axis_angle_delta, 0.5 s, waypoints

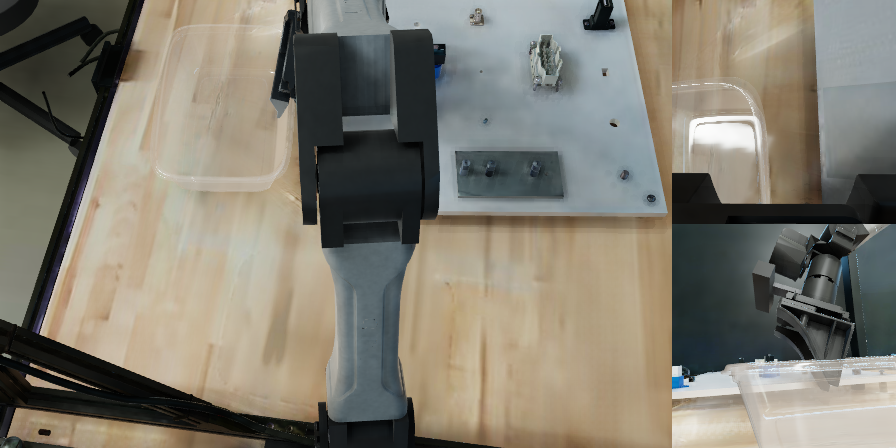R 391 128 33, 34 31 -89, 8 -95 -31, 35. Camera -192 1 843, 48 7 -87, 14 -99 0

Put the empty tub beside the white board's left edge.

position: -0.4 0.0 2.2; rotation: 0.67 -0.68 0.30 2.4; gripper: 3.4
